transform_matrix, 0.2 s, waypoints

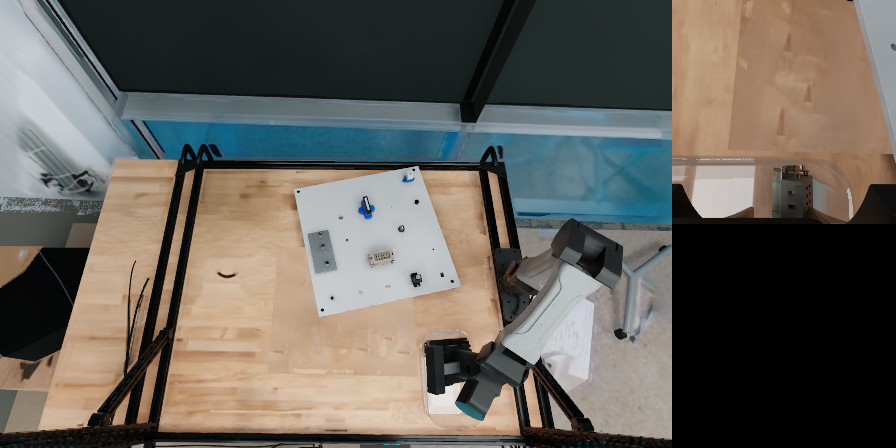R 208 188 45, 50 -22 -83, 4 -96 28, 46. Camera 464 311 1047, 1 -42 -91, -100 -2 0
matrix: 0.864 0.036 0.503 0.208 0.171 -0.959 -0.225 0.188 0.474 0.280 -0.835 0.045; gripper: 0.046

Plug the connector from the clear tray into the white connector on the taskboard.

matrix: 0.864 0.033 0.502 0.212 0.169 -0.959 -0.228 0.187 0.474 0.282 -0.834 0.044
